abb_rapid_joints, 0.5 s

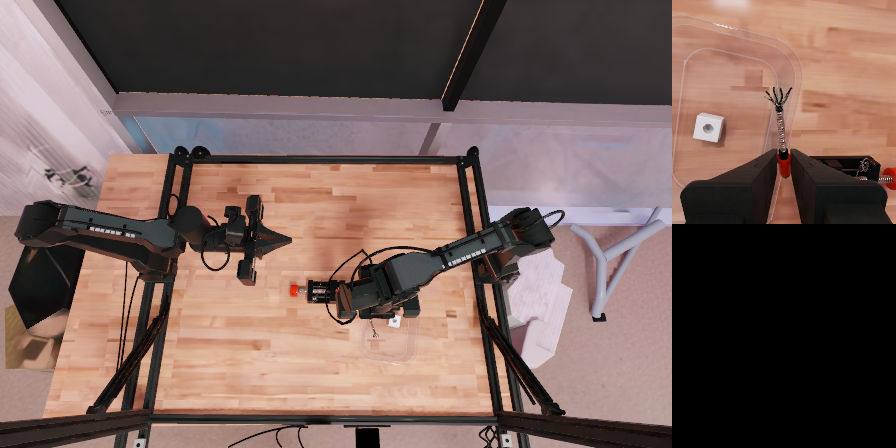R joints 18 103 80 -56 -6 105, 350 132 115, 14 15 -98, 99 4 15, 10. Camera 473 301 1055, -4 -40 -92, -100 1 4
MoveAbsJ [17.5,102.9,79.9,-56.3,-6.2,105.2], vmax, fine, tool0;
g_MoveTo 10.1;

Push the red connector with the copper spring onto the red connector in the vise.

MoveAbsJ [-1.1,98.1,67.7,-35.4,-34.0,111.8], vmax, fine, tool0;
g_MoveTo 0.0;
